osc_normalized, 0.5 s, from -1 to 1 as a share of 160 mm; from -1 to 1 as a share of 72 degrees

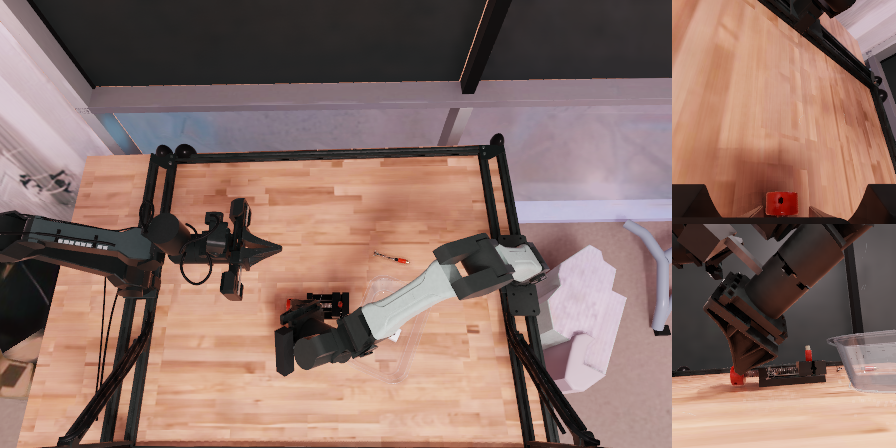R 527 85 43, 74 -45 -51, -1 -76 65, 40. Camera 427 323 1072, 1 -40 -92, -100 1 -1

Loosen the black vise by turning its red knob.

[-0.013, -0.050, -0.051, 0.000, 0.006, -0.004, -0.06]
